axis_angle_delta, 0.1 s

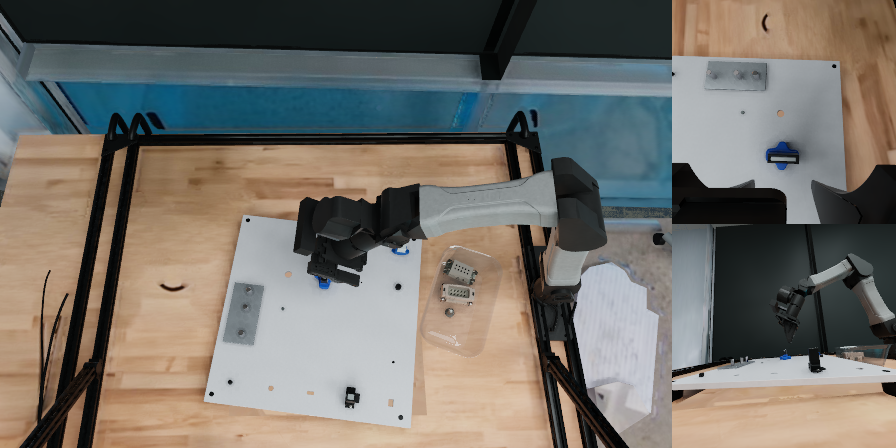R 426 -28 111, 50 -5 -86, -10 -99 0, 68. Camera 450 313 1056, -2 -41 -91, -100 1 2

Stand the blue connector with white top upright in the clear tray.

position: 0.2 0.0 -0.5; rotation: -0.13 0.69 -0.71 0.3; gripper: 6.8
